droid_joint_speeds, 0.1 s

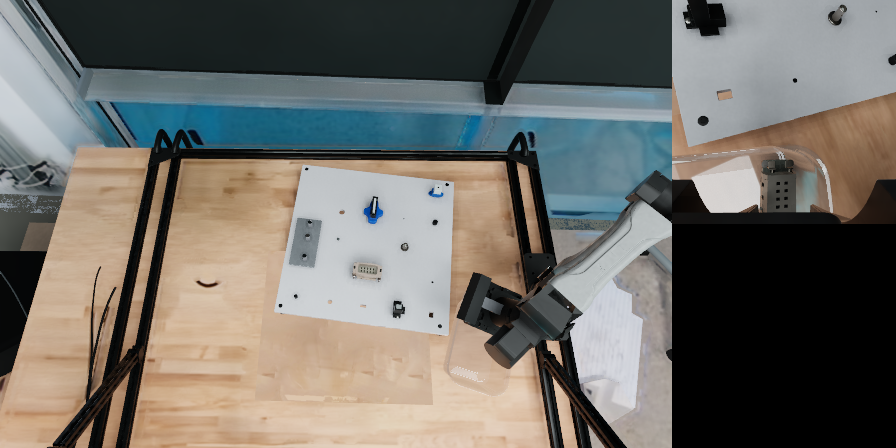R joints 42 68 36 -58 33 60, 141 45 54, 35 -42 -84, -36 -89 29, 45. Camera 458 308 1039, 1 -42 -91, -100 -2 0

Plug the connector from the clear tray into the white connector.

[0.00, 0.00, 0.00, 0.00, 0.00, 0.00, 0.38]
